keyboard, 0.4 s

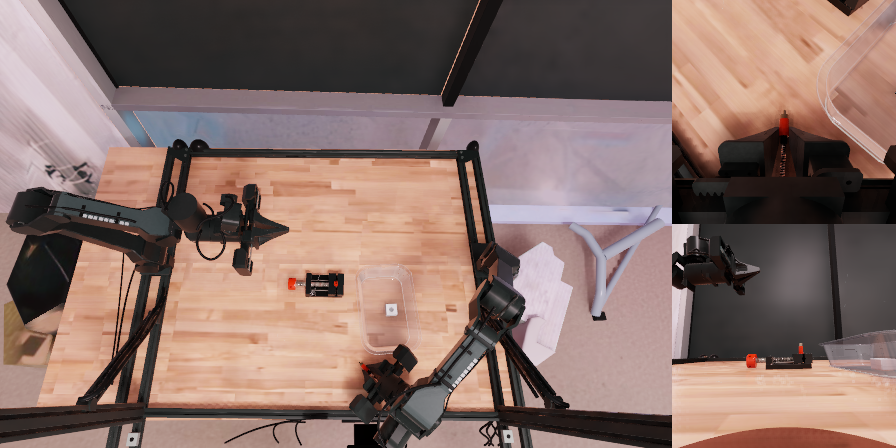R 119 1003 56, -44 80 42, 68 -1 73, 10. Camera 1017, 4 91 41, 100 -4 0

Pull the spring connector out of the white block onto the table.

> a1 r1 j1 z11
